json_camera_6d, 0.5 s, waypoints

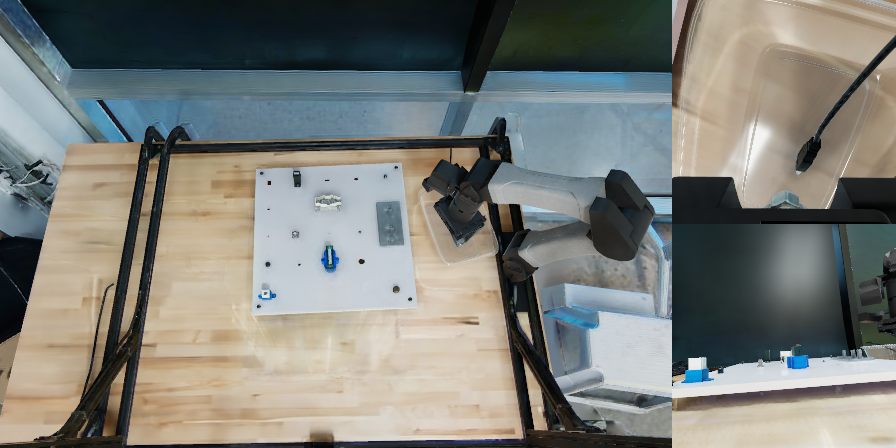R 302 41 1098, -1 38 93, 88 -43 18, 21. Camera 1069, -1 -39 -92
{"arm": {"position": [0.302, 0.041, 1.098], "rotation": [-0.471, -0.818, 0.329, 0.882, -0.433, 0.184], "gripper": 0.021}}

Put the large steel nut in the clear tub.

{"arm": {"position": [0.310, 0.053, 1.115], "rotation": [-0.455, -0.821, 0.346, 0.891, -0.424, 0.164], "gripper": 0.000}}
